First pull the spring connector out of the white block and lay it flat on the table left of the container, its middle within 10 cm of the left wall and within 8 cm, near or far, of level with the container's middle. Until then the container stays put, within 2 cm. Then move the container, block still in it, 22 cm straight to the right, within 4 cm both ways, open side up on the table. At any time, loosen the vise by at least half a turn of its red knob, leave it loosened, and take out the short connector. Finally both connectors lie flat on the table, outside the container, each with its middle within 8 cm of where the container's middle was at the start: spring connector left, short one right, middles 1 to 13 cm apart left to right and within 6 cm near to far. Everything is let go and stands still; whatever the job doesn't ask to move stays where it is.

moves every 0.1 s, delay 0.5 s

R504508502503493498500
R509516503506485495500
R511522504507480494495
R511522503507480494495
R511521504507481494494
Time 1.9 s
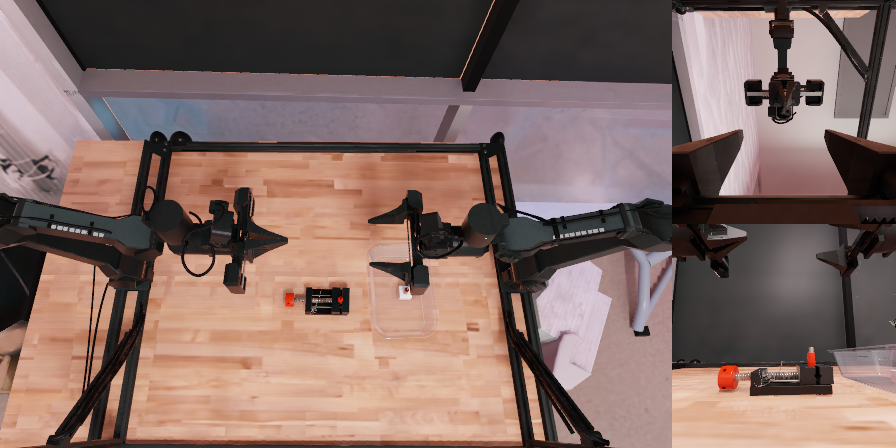C567 R524694322400508500500500400080

R512522503508481494500
R512521504508481494495
R512521504507480494500
R512520504506480494495
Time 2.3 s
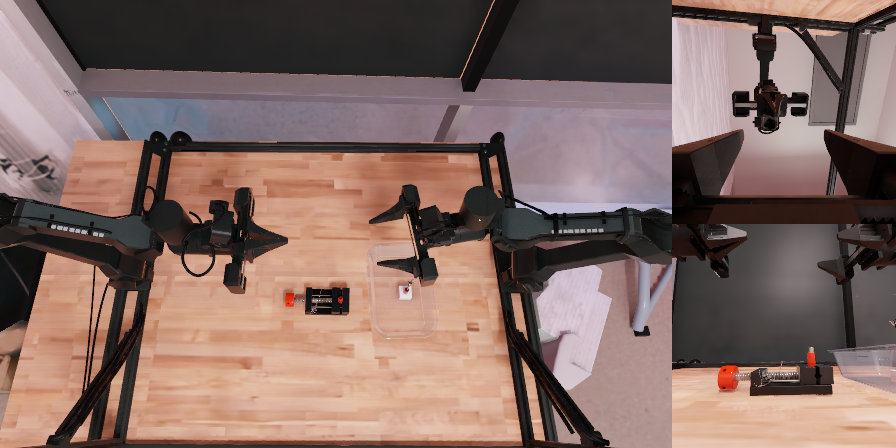C567 R528700324404515478523506403076

R512519504506480495500
R512519504507481495495
R512519505507482495500
R512519505506482495494
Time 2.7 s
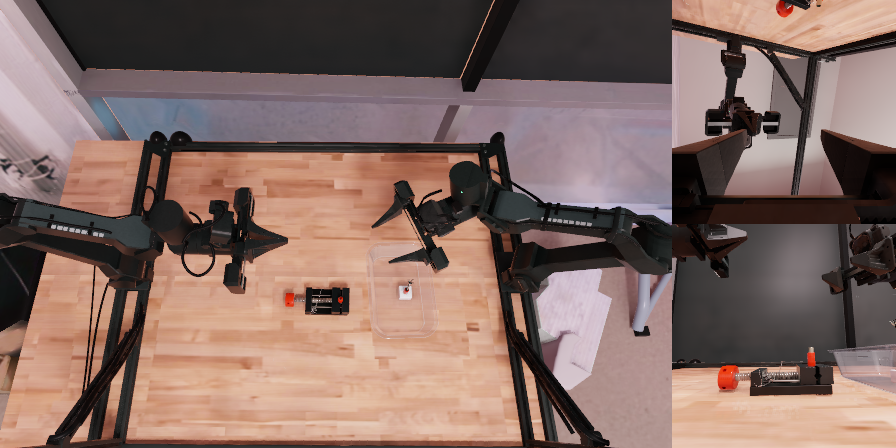C567 R532709326414526456548512413071

R512520505506482495500
R511519505507482495495
R511519503507481495500
R511520502507481494495
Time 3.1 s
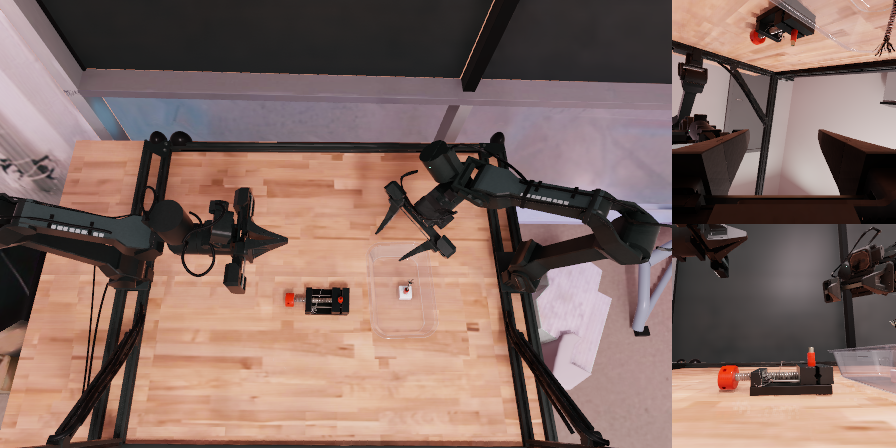C567 R537717328431537438570514430066

R511520500507482494500
R510520499507482494495
R510519497507481494500
R509519495507481494495
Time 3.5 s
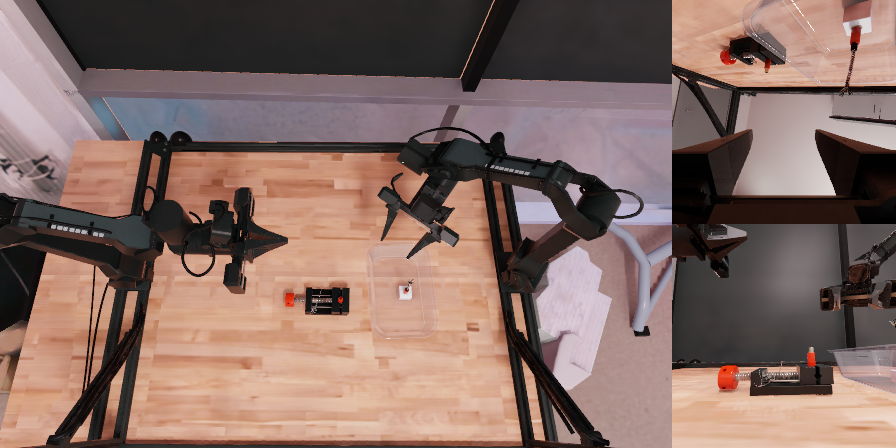C567 R542725329453547426587514453060

R509519493507481494500
R508517492507483494495
R507514492506485495500
R505510494505488497500
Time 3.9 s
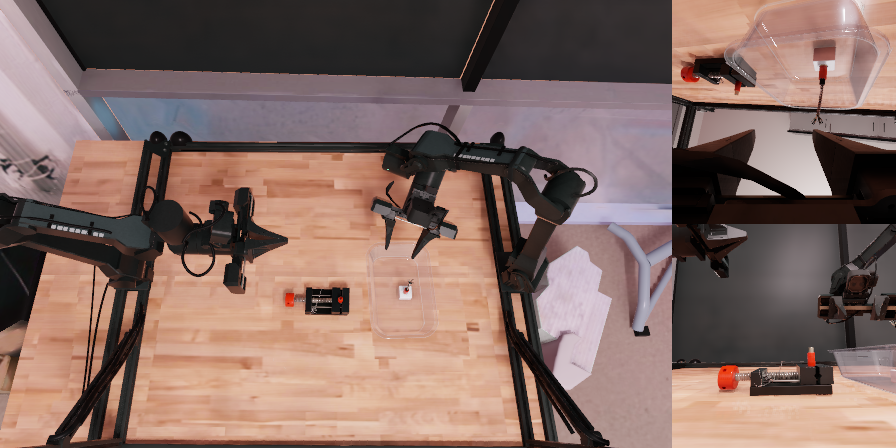C567 R546733329477558422597510479055

R503506497502493498500
R502504497502495498500
R502505495502495498500
R502505495502495498500
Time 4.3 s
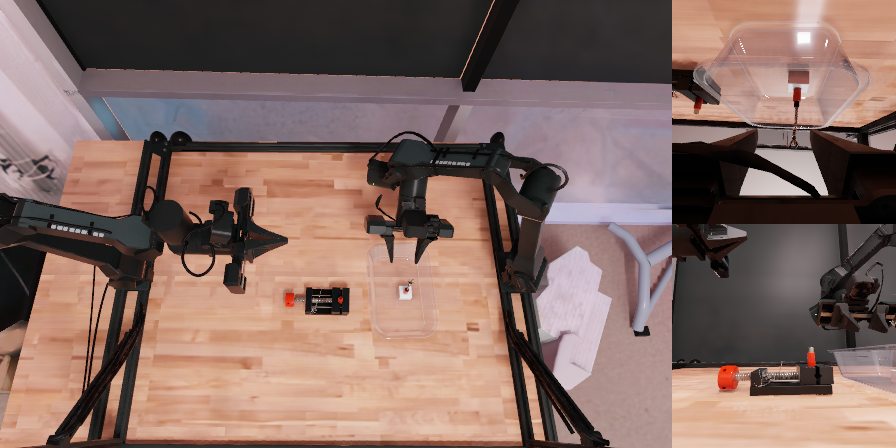C567 R549739326500566425600503503050

R502505496501495498500
R501505497502495499500
R502505496502495499500
R501504497502496499500
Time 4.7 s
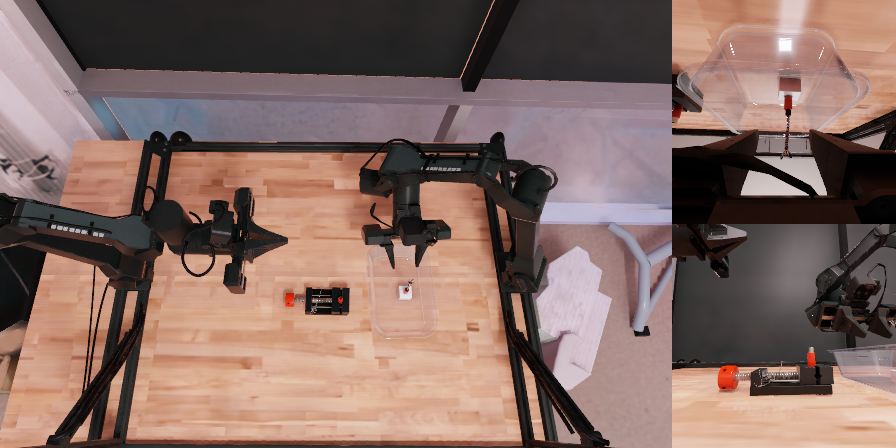C567 R550742324509568427599500513050

R501502498
R500500499
hold
hold
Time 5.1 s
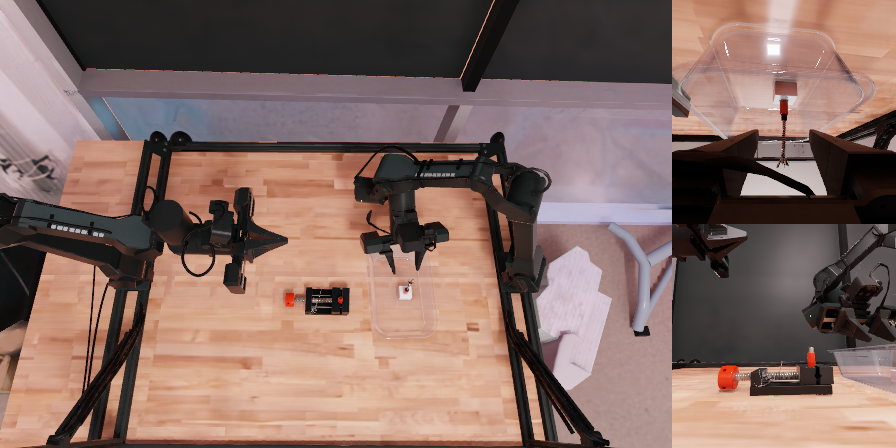C567 R551744323515570430598498519050

hold
hold
R503508492500499499492
R505517483500498499492
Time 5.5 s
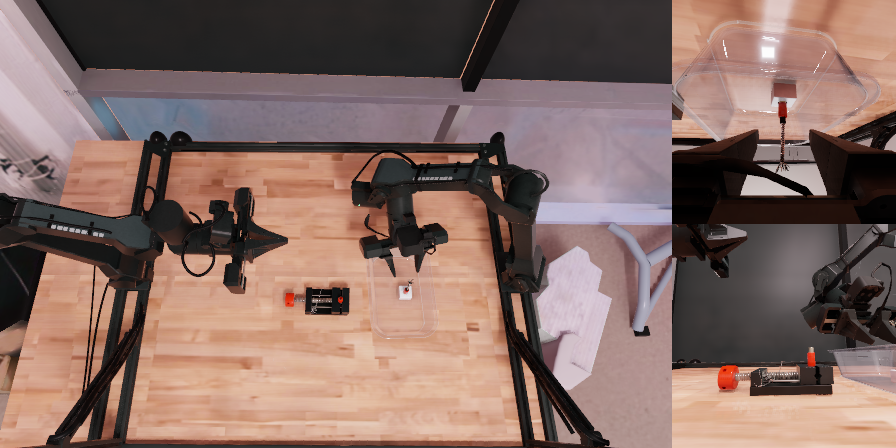C567 R551744322517570431598497521050

R507522478500498499490
R506521479500499499494
R505516483500500499494
R503512488
R502506494500500500464
R501502498500500500465
R501501499500500499478
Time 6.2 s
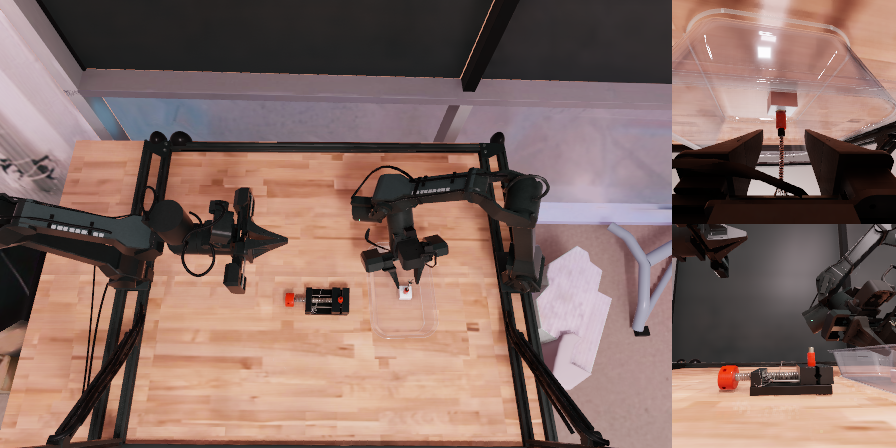C567 R553751315520570432597496524038

R501501500500500499491
R501501500500500500491
R501501500500500500491
R501495500
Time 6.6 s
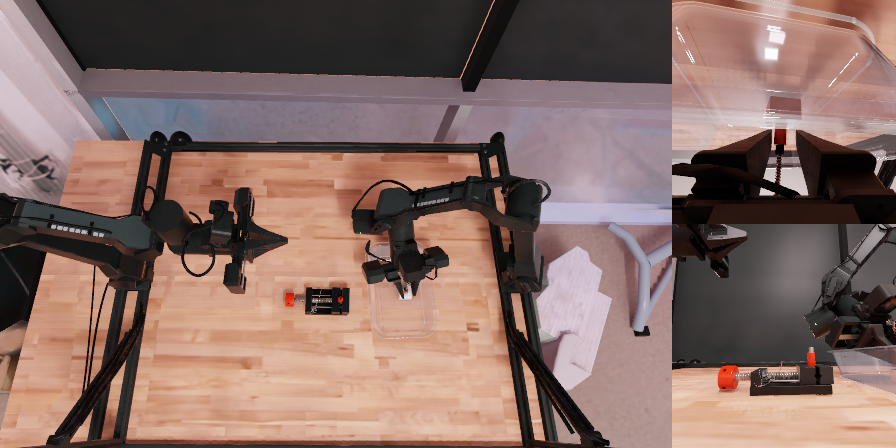C567 R553754312519570432597497524011

R501489500
R501481500
R500476500
R500473500
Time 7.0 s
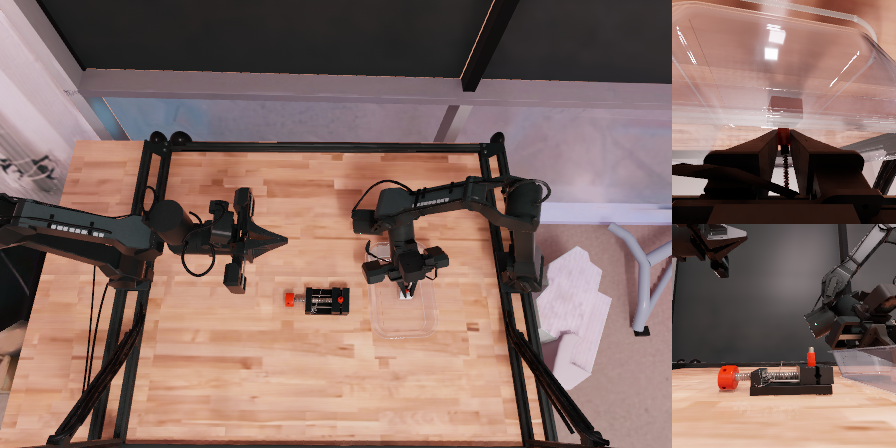C567 R553754312519570432597497524011

R500473500
R500484500
R500494500
hold
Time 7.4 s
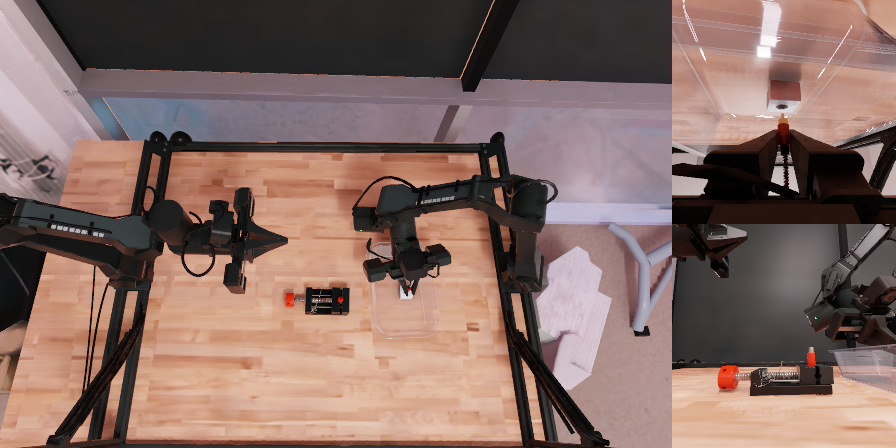C567 R554748312519570432597496524011

hold
hold
R499498492507499502491
R497495484513497505491
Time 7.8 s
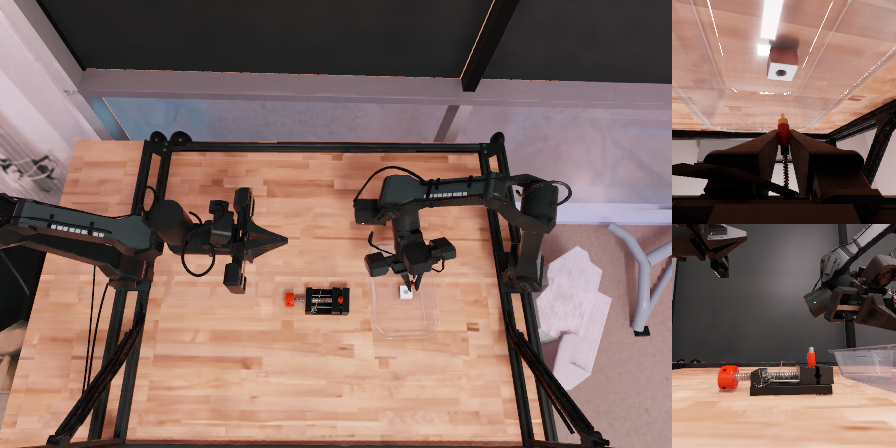C567 R553741312519570432597496524011

R496496479517497507491
R496499478518497508491
R497501477518497508491
R496501477518497508491
R495500477518497508491
R496501477518497508491
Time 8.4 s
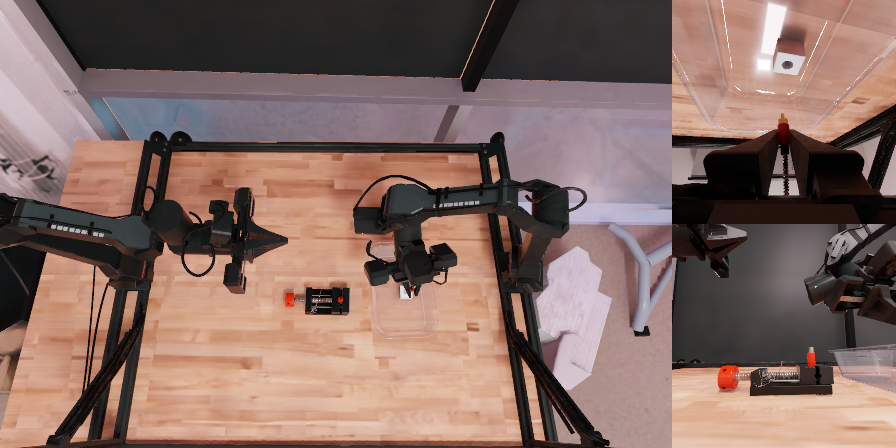C567 R552739307517581443596498527011

R496500477517497508491
R495499478517497508491
R494499478518497508491
R496501477518497508491
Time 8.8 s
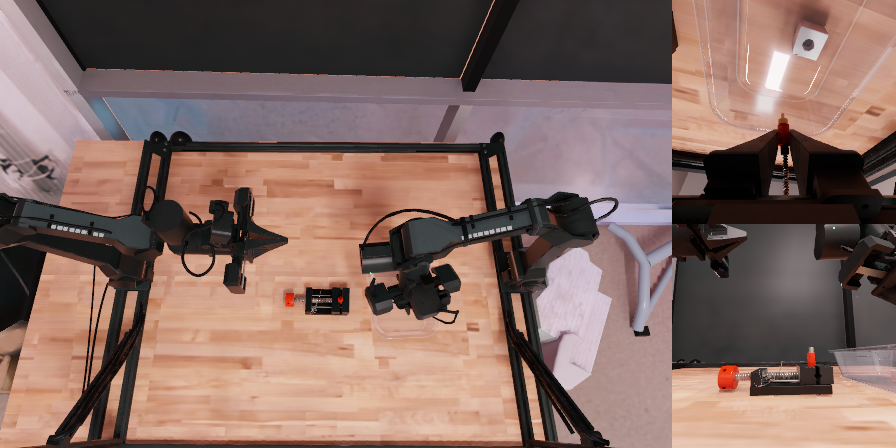C567 R551740297510594467595501531011

R496502480517497508491
R496504483517497508491
R496507486518497508491
R496510489518497508491
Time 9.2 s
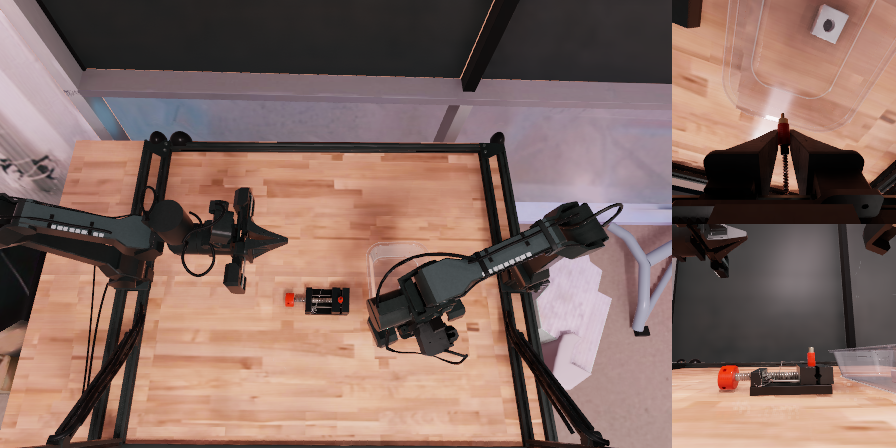C567 R549740288500600491593503536011

R497514493518497508491
R496516496518497508491
R497519499518497508491
R497522501517497508491
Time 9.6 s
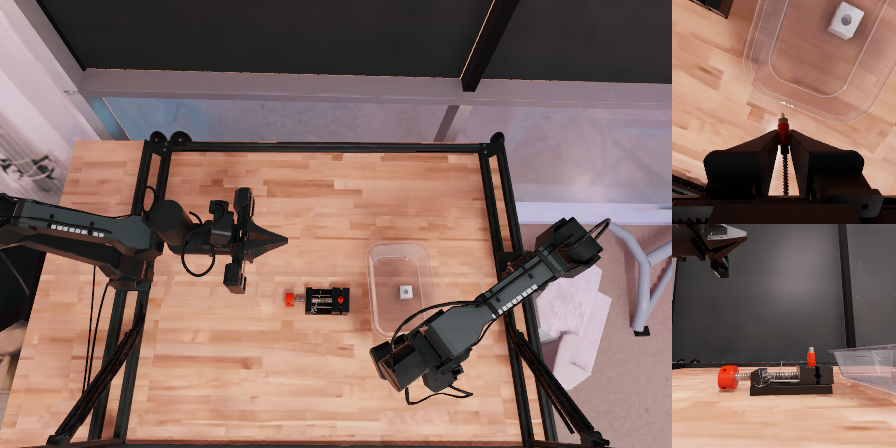C567 R548741280489598516591503542011

R498514501510498505491
R499513502508498503491
R498513501508499504491
R500515502509499504491
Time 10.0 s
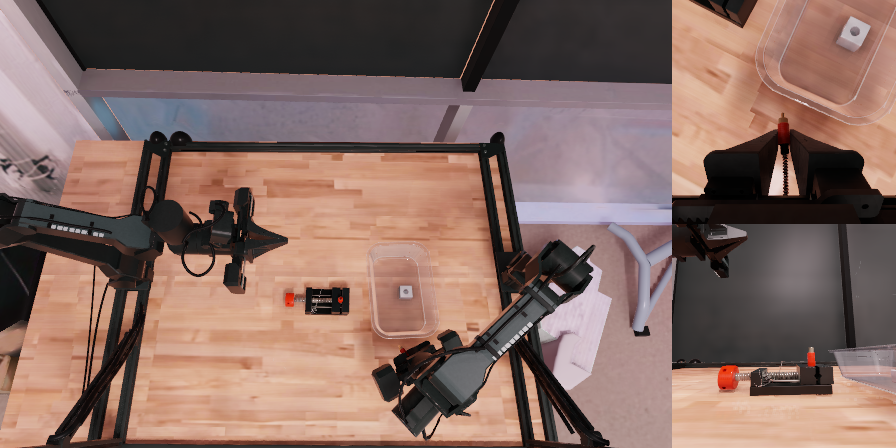C567 R547748278478589539588501547011

R499508501505499503491
R500507501
R500507500
R500508500
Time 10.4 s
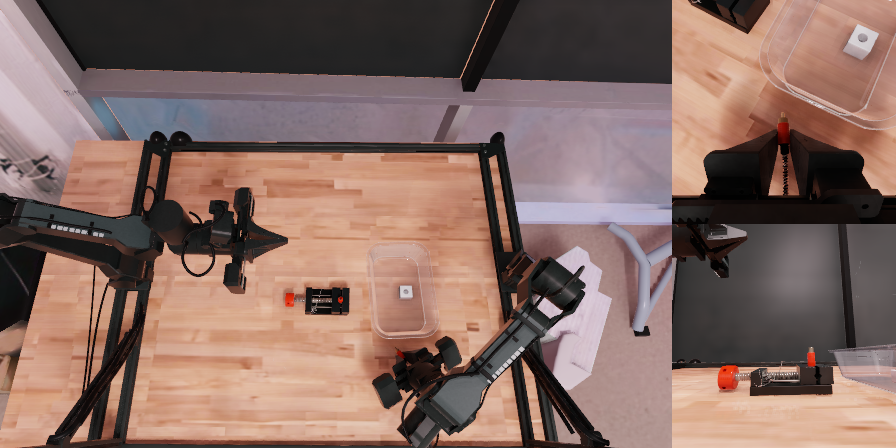C567 R546754279471581550586500550011

R500507500
R500506500
R500506500
R500506501
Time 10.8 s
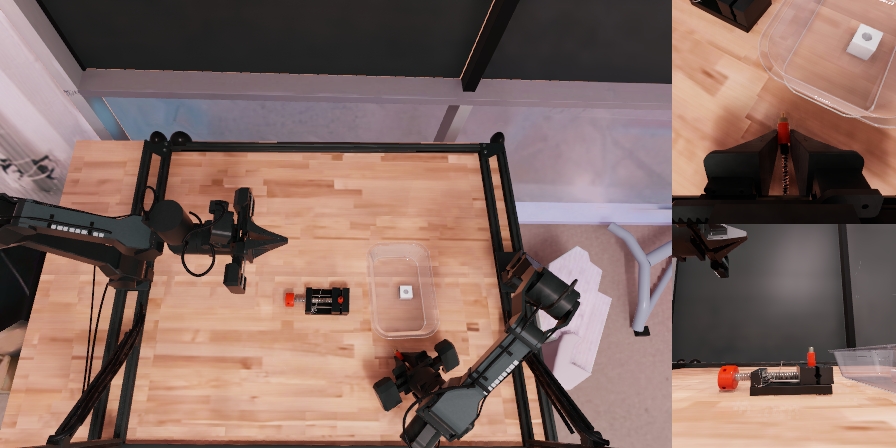C567 R546757279468578553586500551011

R500504501
hold
R501502501
R501502501
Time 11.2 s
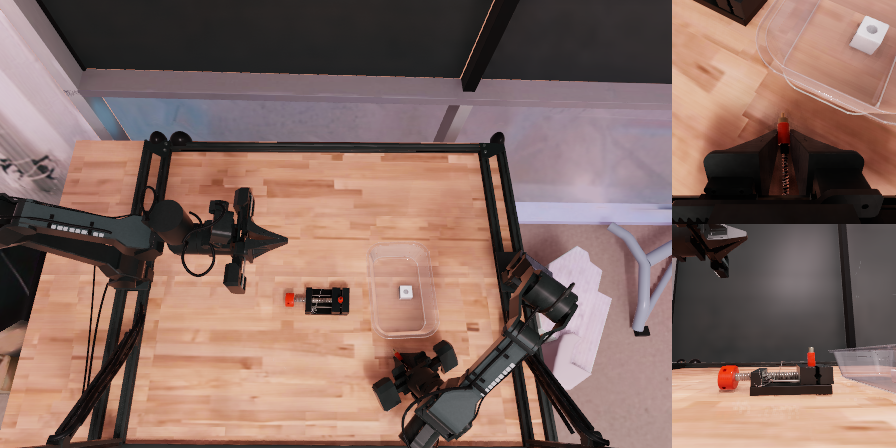C567 R546760279468578553586500551011

hold
R501501500500500499514
R501501500500500499512
R500502501500500500510
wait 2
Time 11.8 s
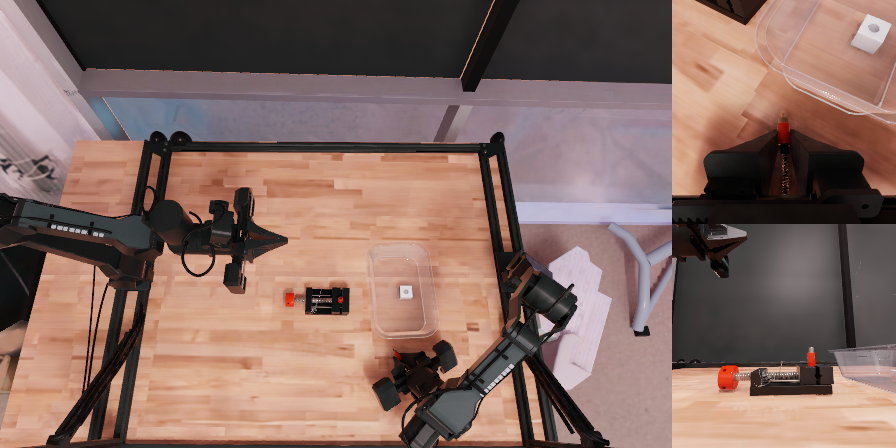C567 R546760279468578554586501551010

hold
R502491501499502499507
R501480501498504498507
R501475501493509497508
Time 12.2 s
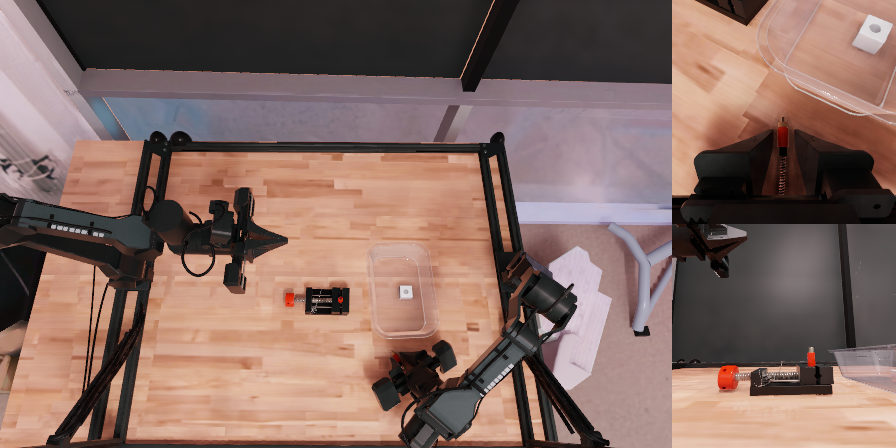C567 R545760279467578553586501551021

R500475501490514497505
R501476501488516496507
R502477502488517496505
R502480504488517496507
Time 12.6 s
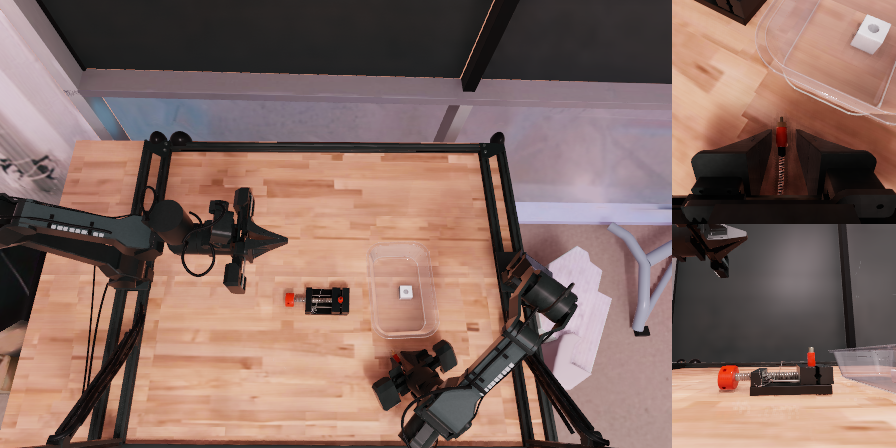C567 R546758280470579553587500549026

R503482506489516496505
R502486508491517499505
R502489510493518501500
R503492512494519502500
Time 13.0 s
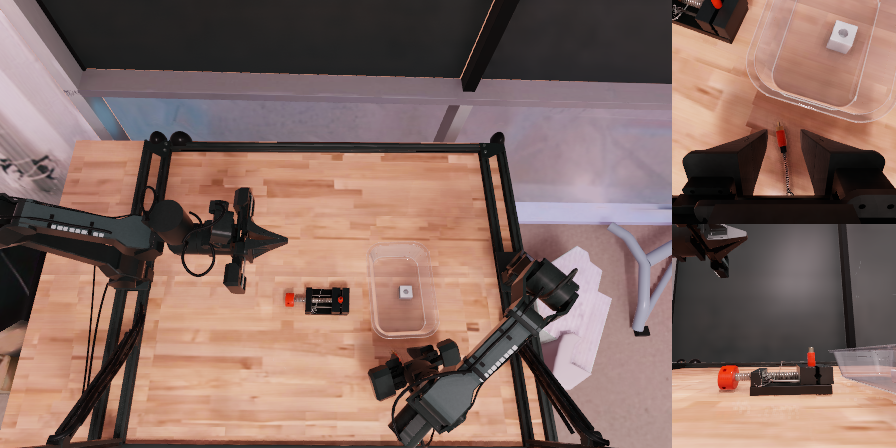C567 R546748280485588545595501530034

R503494512495519502500
R503497514496519503500
R503499515496520503500
R503499516496520503500
